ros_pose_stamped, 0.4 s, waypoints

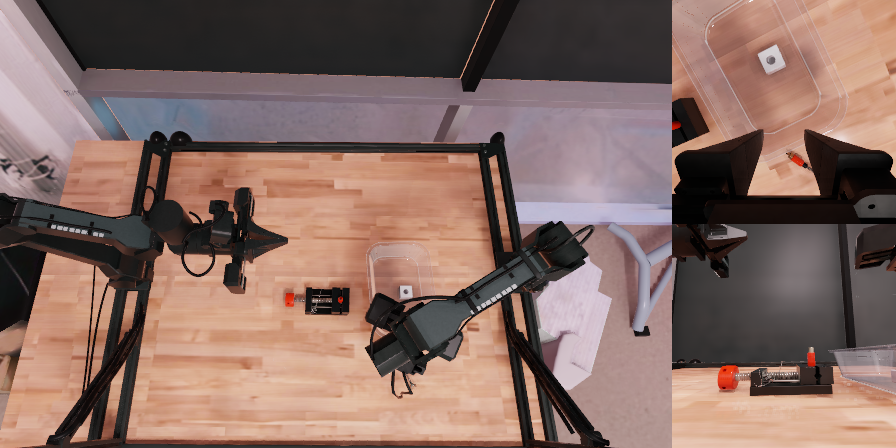R 283 117 94, -5 -27 -96, -91 42 -7, 40. Camera 478 299 1037, -4 -40 -92, -100 1 4
pose: {position: {x: 0.2827, y: 0.1166, z: 0.0938}, orientation: {x: 0.530, y: -0.837, z: 0.101, w: 0.092}}
gripper: {position: 0.0399}

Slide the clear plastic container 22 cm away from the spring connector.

pose: {position: {x: 0.2752, y: 0.0785, z: 0.0953}, orientation: {x: 0.363, y: -0.926, z: 0.072, w: 0.068}}
gripper: {position: 0.0405}
